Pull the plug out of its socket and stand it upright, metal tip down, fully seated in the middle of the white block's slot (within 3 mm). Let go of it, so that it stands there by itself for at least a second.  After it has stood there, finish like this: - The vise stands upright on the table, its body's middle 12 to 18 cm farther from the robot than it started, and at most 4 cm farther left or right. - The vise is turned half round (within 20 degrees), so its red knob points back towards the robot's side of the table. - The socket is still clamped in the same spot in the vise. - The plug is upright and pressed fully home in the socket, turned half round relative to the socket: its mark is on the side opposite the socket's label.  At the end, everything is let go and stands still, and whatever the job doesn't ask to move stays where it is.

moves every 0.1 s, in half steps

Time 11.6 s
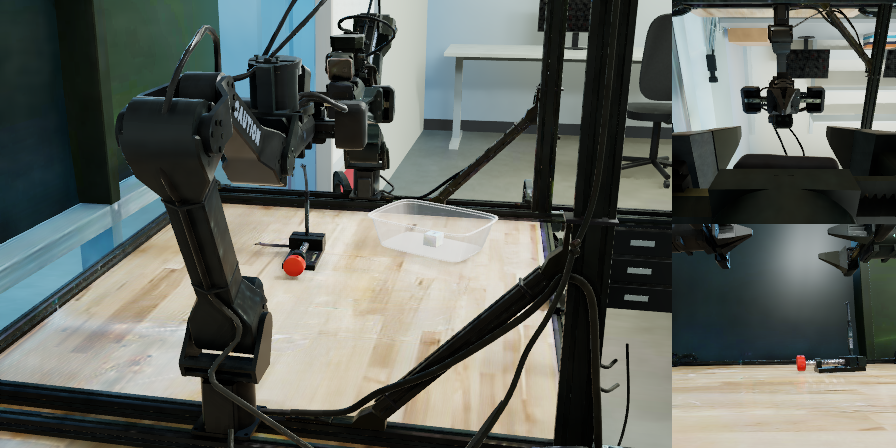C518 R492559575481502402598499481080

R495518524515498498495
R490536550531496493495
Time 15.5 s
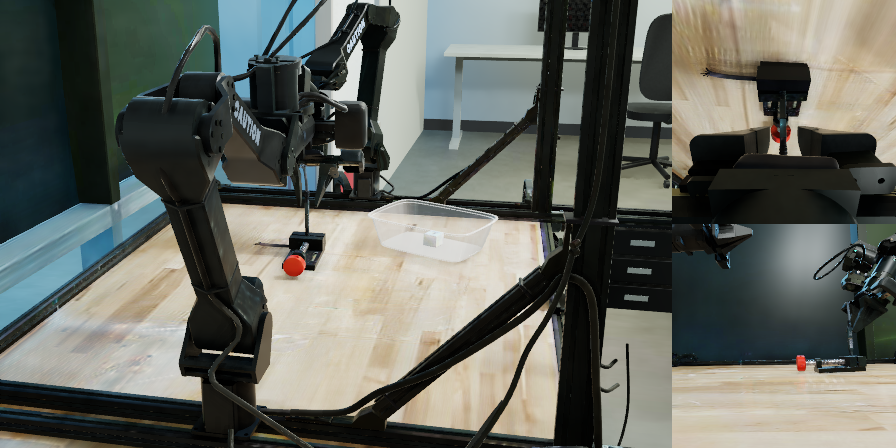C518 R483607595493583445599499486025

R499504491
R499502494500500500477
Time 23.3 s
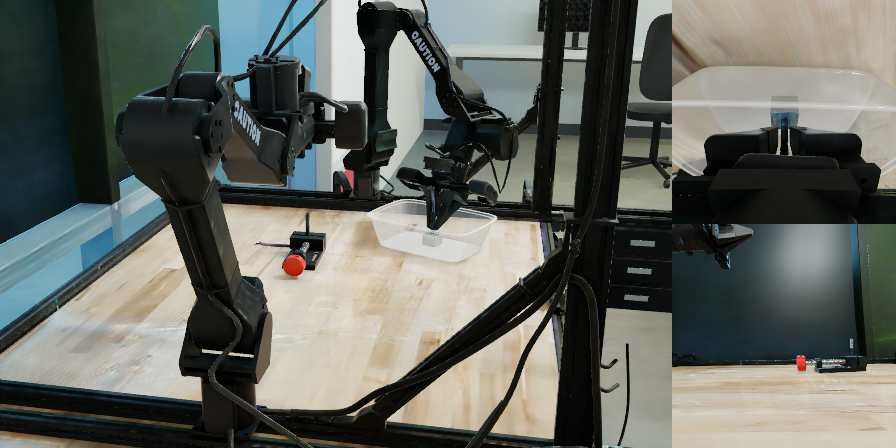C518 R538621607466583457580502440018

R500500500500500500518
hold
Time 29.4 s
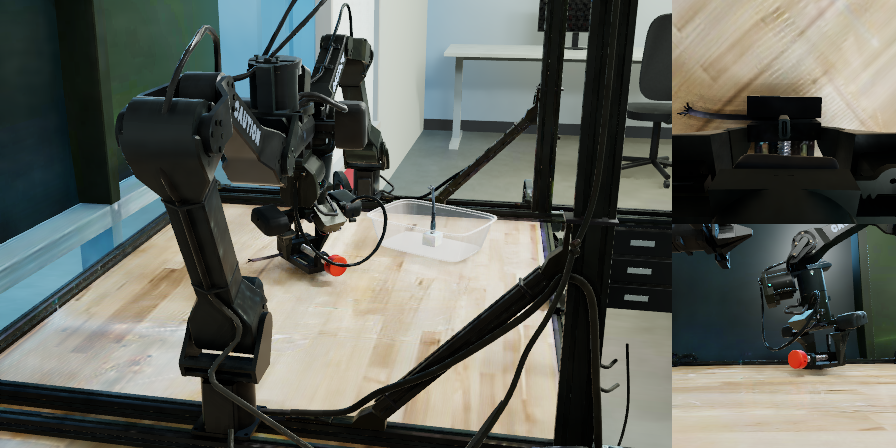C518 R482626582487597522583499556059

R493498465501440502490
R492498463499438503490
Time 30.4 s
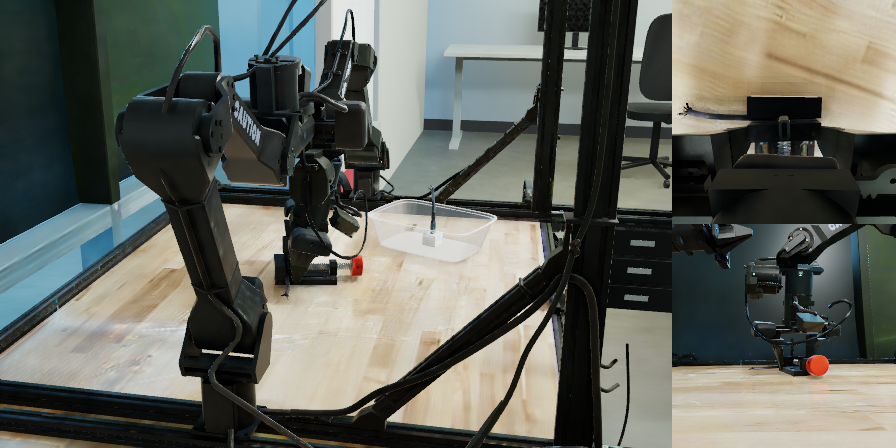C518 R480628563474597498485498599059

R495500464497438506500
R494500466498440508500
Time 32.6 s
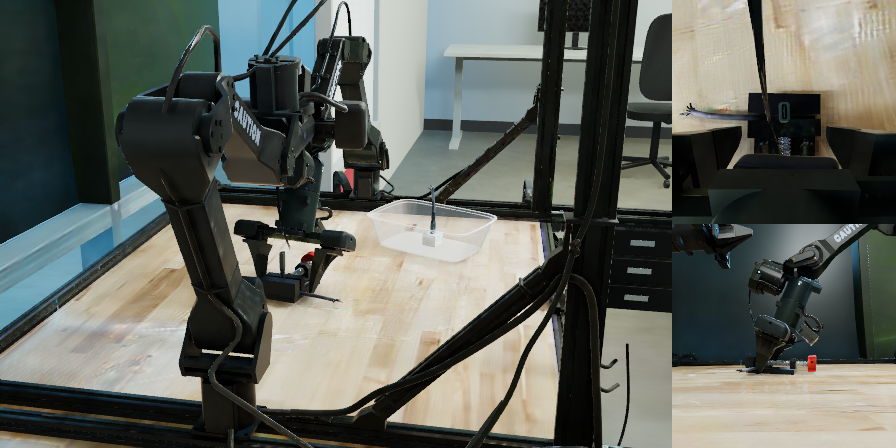C518 R478629549485591461407501537080

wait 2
R516492544
R534484585
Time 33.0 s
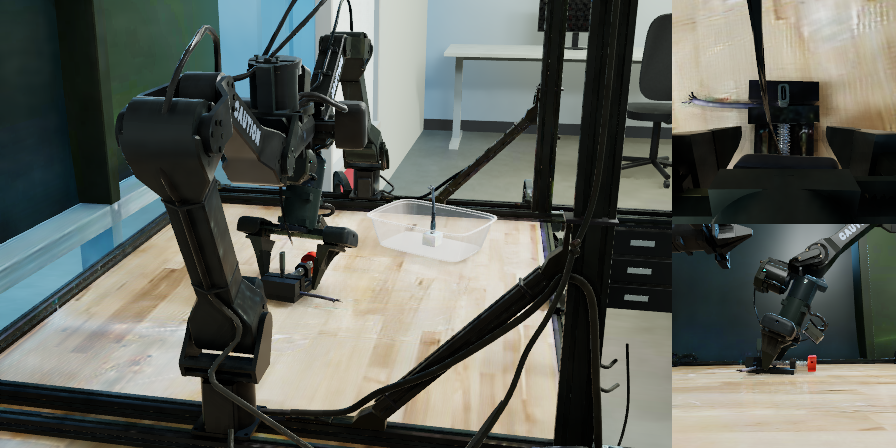C518 R480627554485591461407501537080

R539462598494500501500
R535438586487500505500
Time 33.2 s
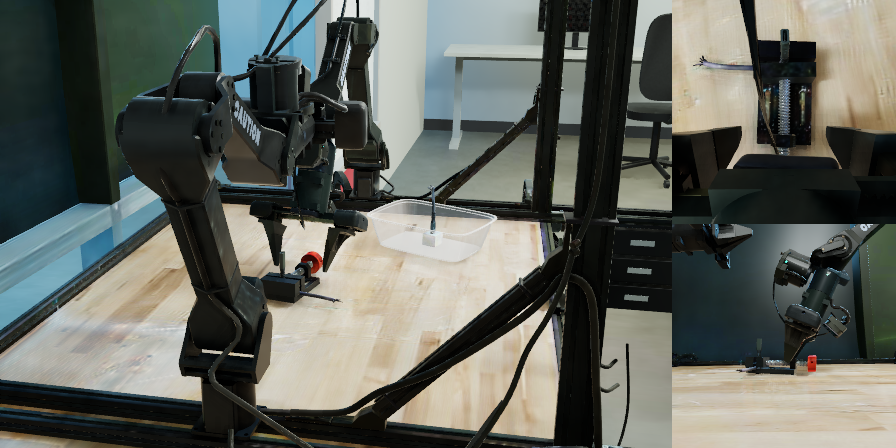C518 R484622563485590458407501537080

R545430576483522494500
R556434571480546482500
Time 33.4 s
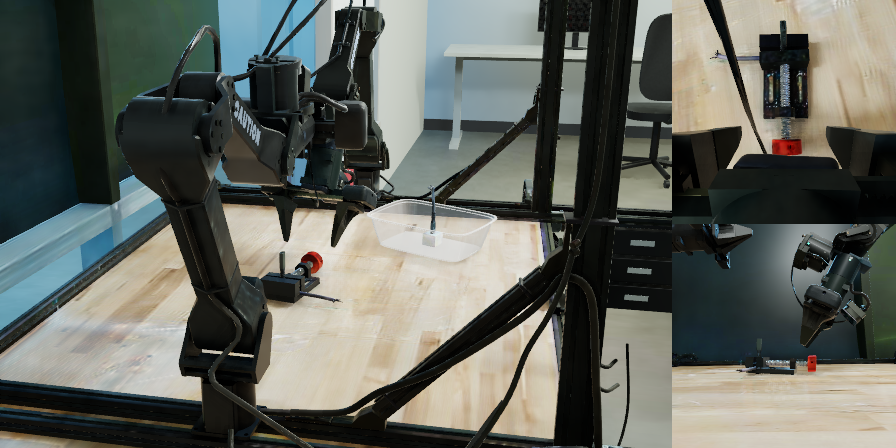C518 R489615570483587454411506545080

R568450560480572466494
R571466549482586457494
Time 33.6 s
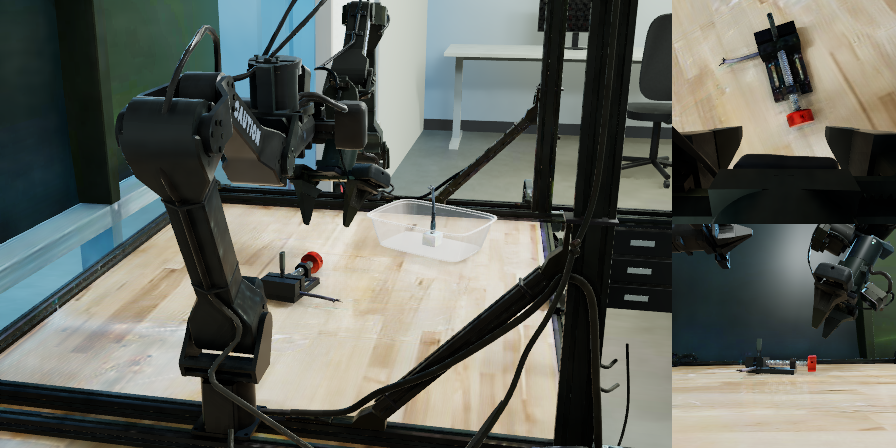C518 R496610575481586453427519566076

R573470545481592453491
R571472546480592454495
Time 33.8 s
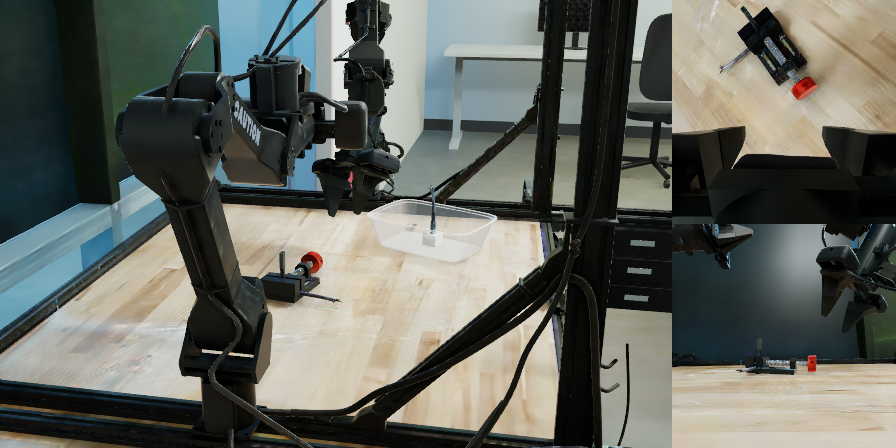C518 R503606579479586454456533583071

R571472546477592453493
R573474545478592455495
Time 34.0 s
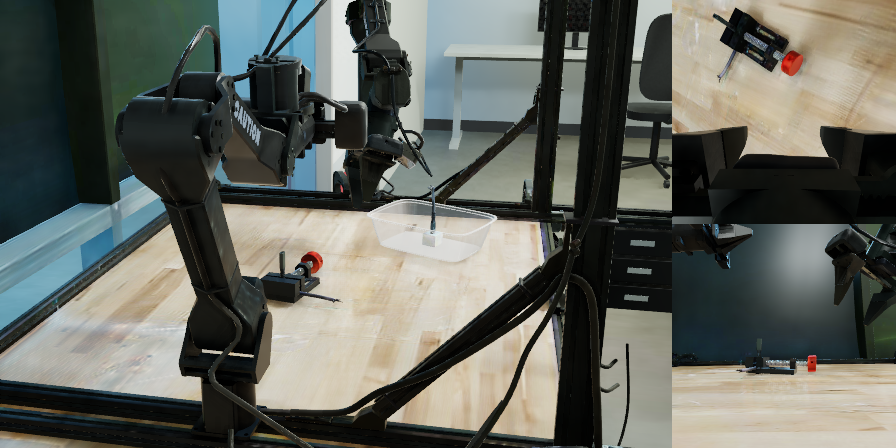C518 R510603583477586455490544589067

R569478545475592454493
R566480545474592455495
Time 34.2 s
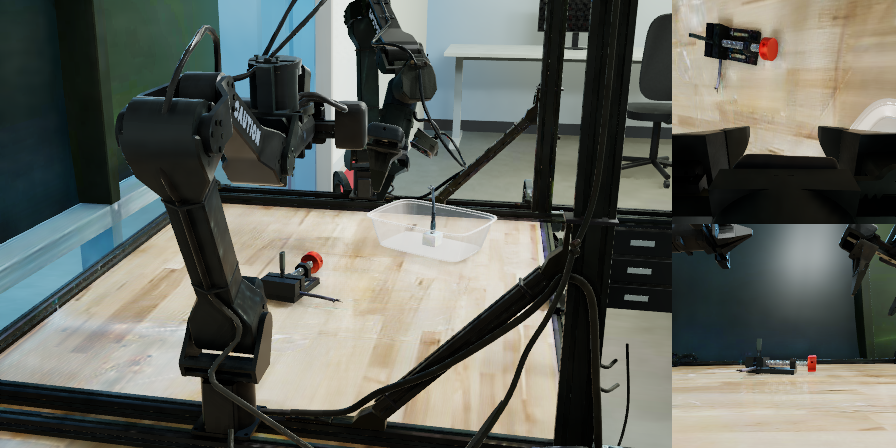C518 R516600586475586455525550583063

R562488547472592456493
R561492548470590457495
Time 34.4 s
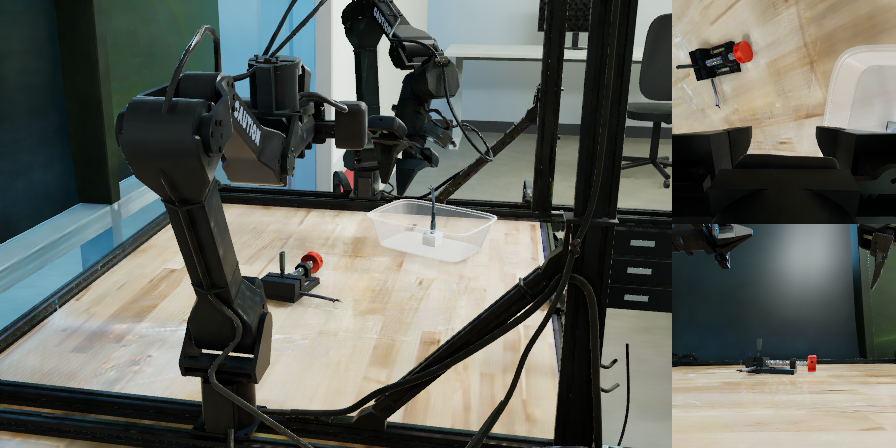C518 R522598591473585455556552564059

R559496549466590458493
R557500550466590458500
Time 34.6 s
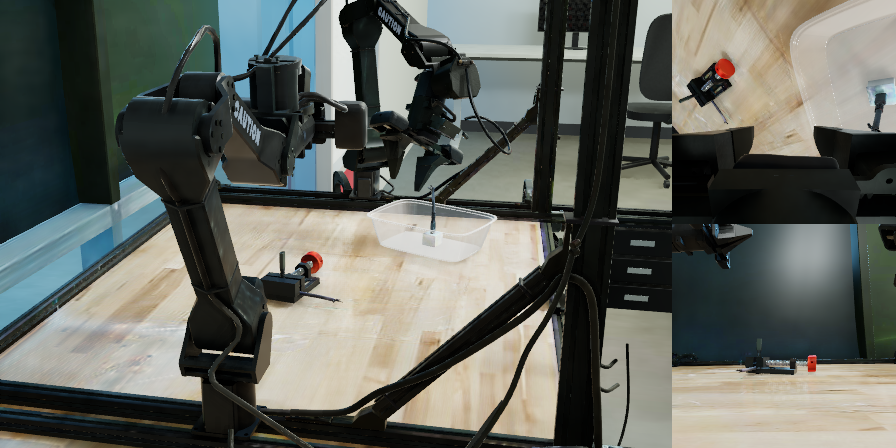C518 R527598596470583454579549537055

R553504550464588459494
R552504548461590458500
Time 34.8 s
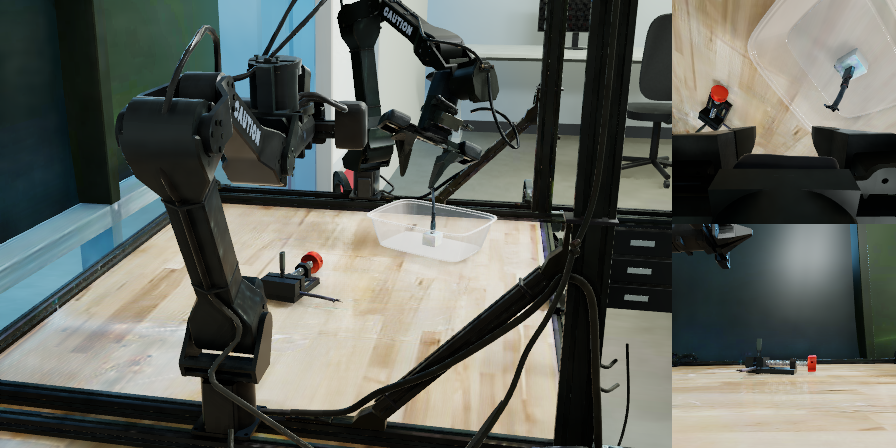C518 R532598601467582452592539504051

R552512548459588459493
R554518547458586457495
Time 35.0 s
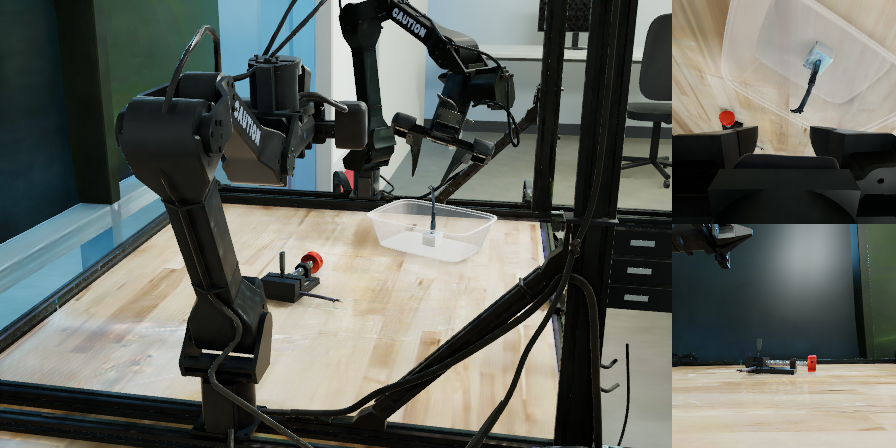C518 R536599606464580451592524471047

R540544537464568466494
R525570527472548477500
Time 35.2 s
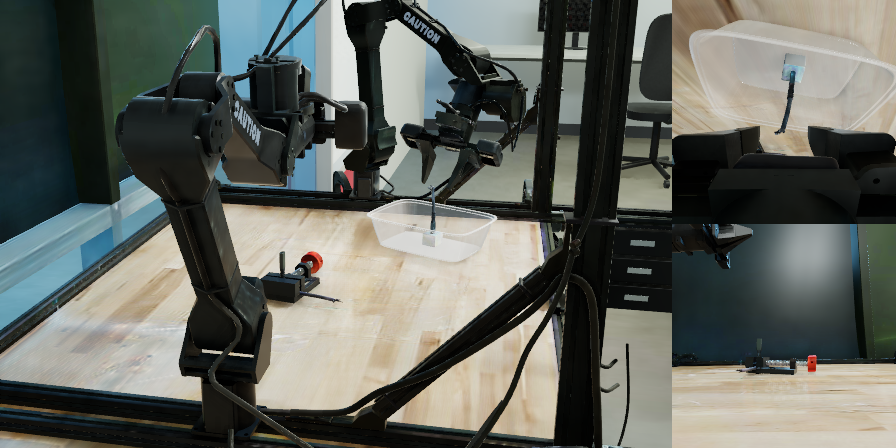C518 R539604610461578450585509448044

R511582514484526489500
R504582507489516493500
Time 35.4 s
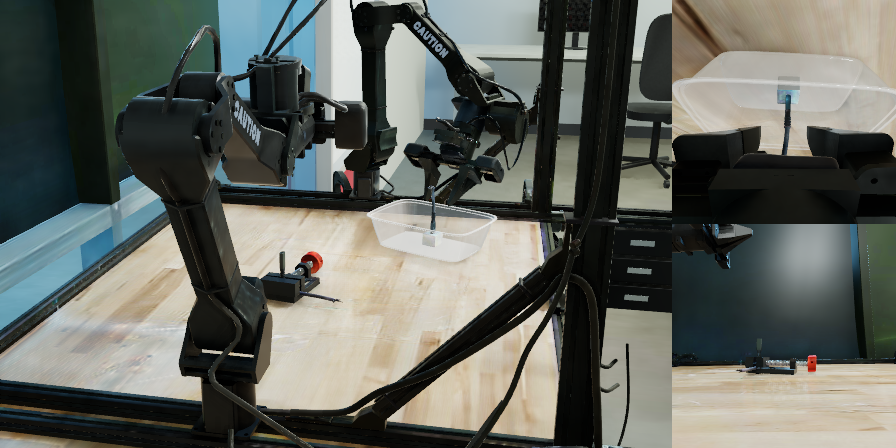C518 R540612612460576449580503441043

R498548501494506497500
R498516501
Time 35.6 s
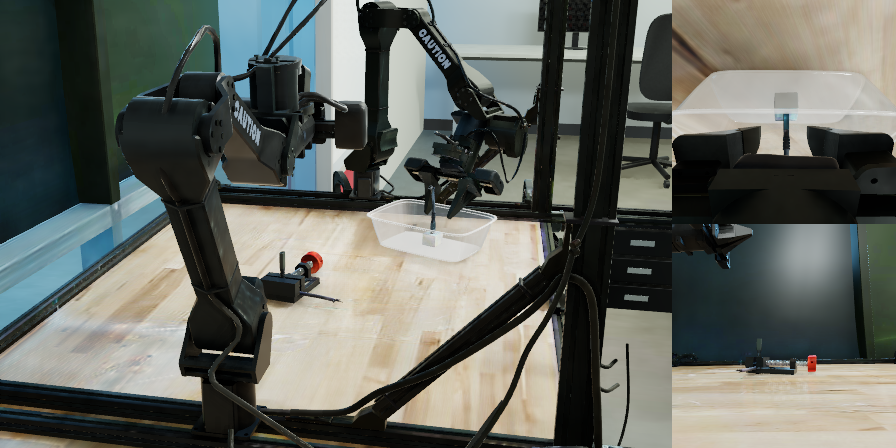C518 R540616612460576448579500439043

hold
hold
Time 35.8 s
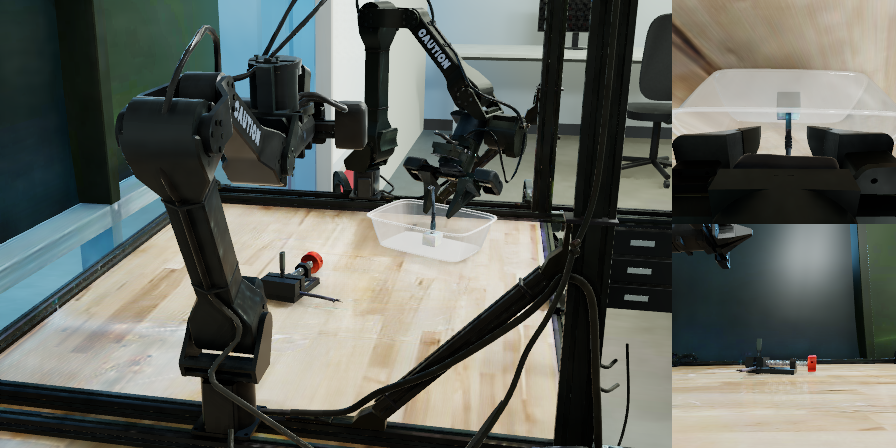C518 R540616612460576448580501440043

hold
hold
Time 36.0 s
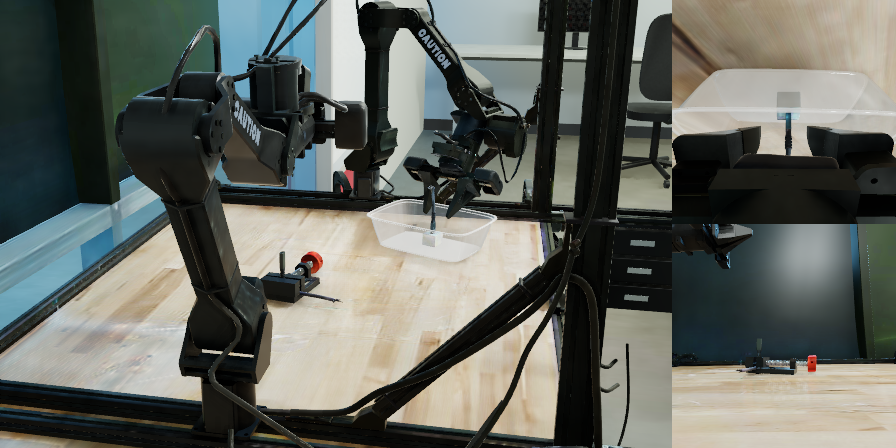C518 R540616612460576448580501440043

R490516487500500500482
R482528478502502499482
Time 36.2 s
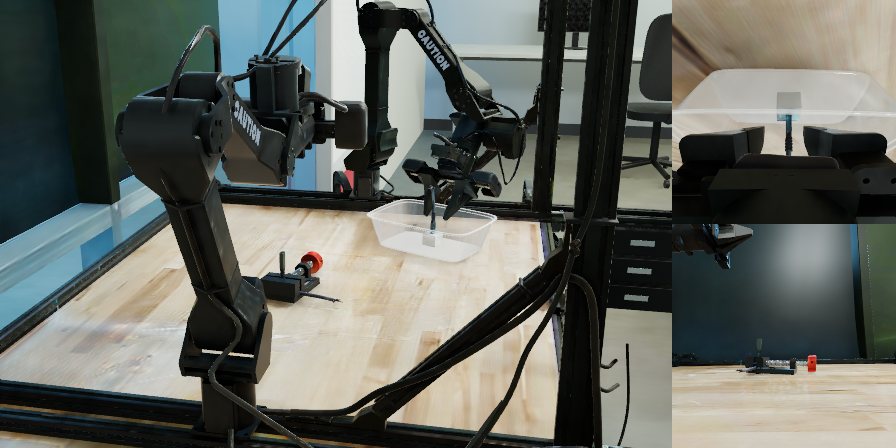C518 R539618610460576448579501439031

R484522481501500502489
R494510490500500500494
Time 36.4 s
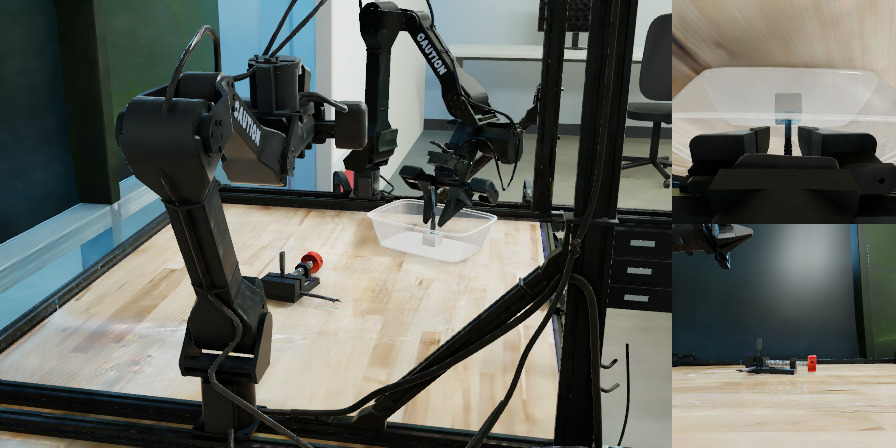C518 R537620609460576449580501439025

R495504491500500500495
R494502494500500500477
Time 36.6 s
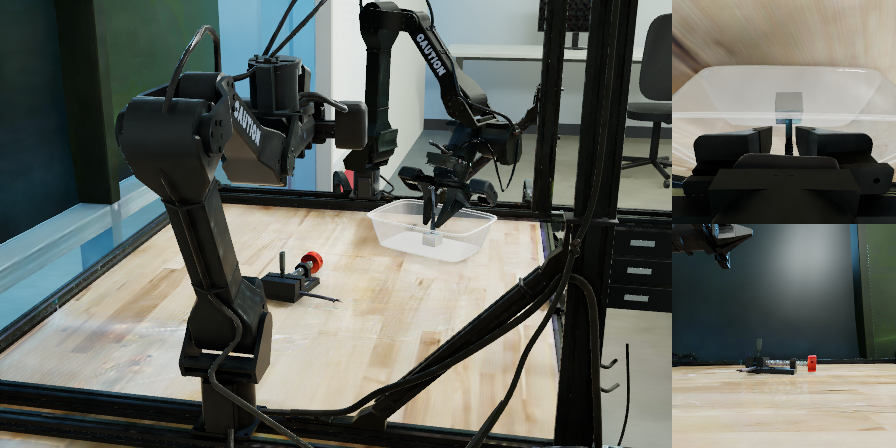C518 R537620608459576449579501439021

R497502499500500500480
R501502502500500500491
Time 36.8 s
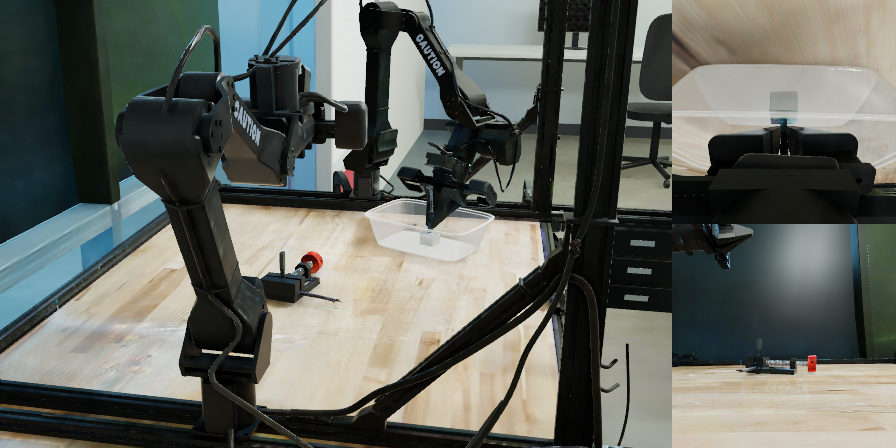C518 R537620608460576449580501439006

R500500500500500500495
R500500500500500500495
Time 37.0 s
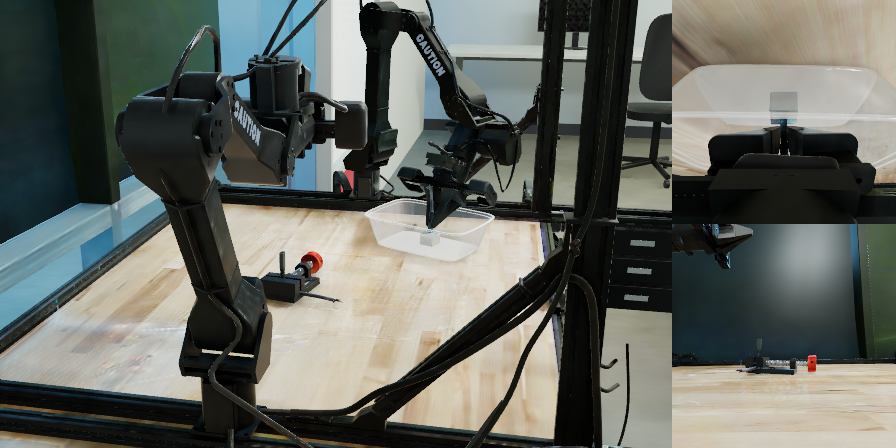C518 R537620608460576449580501439006

R500500500500500500495
R500492500
R500482500
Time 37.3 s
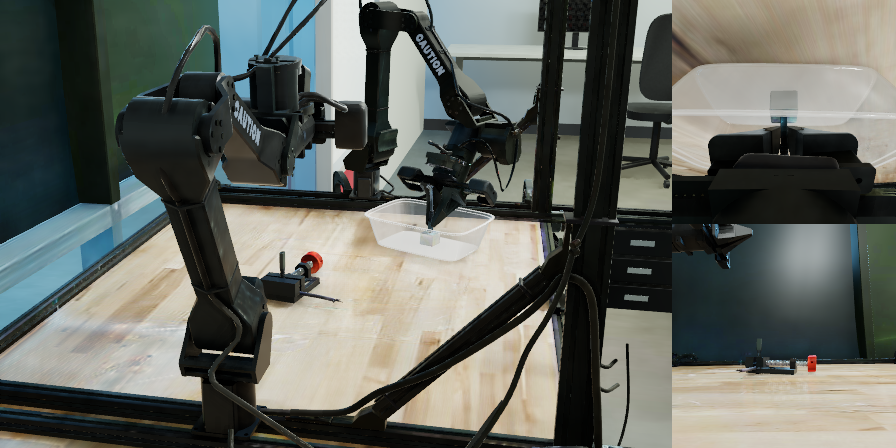C518 R537619608460576449580501439006

R500466500
R502452499
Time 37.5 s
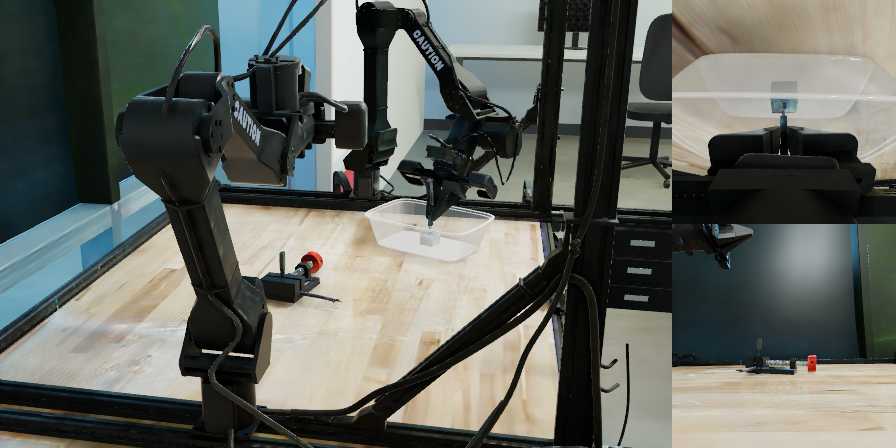C518 R537617608459576449580502439006

R502468499
R500488500
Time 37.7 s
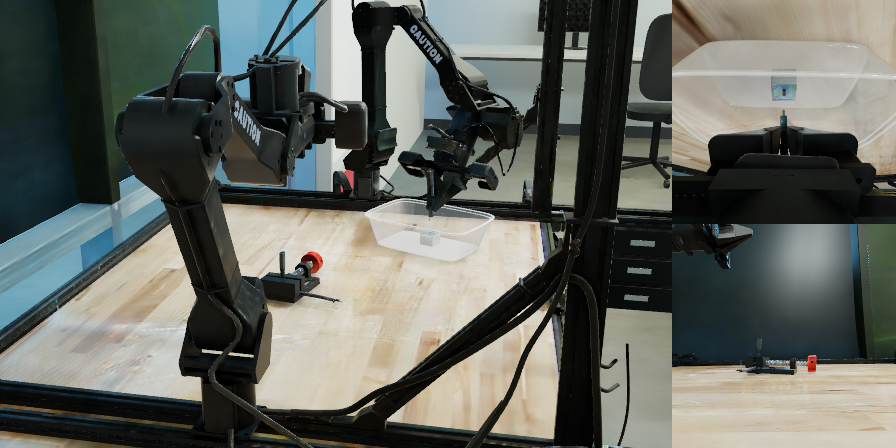C518 R537612608459576449579501439006

hold
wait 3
R483462482
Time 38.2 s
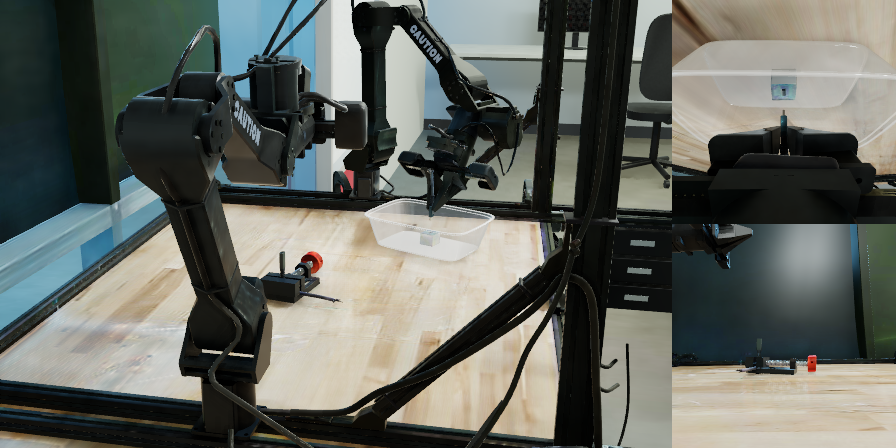C518 R536611607460576449579501439006

R465424467500498500495
R452438454500494500495
